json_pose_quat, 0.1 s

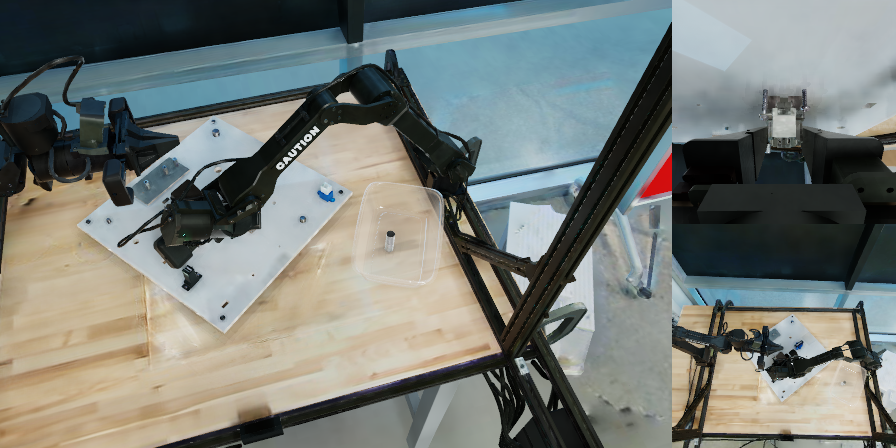R 520 -13 55, 48 -59 -65, 78 63 1, 29. Camera 410 657 892, -15 -57 -80, -96 26 0
{"arm": {"position": [0.520, -0.013, 0.055], "rotation": [0.380, 0.392, 0.819, -0.178], "gripper": 0.029}}

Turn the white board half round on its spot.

{"arm": {"position": [0.521, -0.011, 0.065], "rotation": [0.397, 0.371, 0.823, -0.165], "gripper": 0.000}}
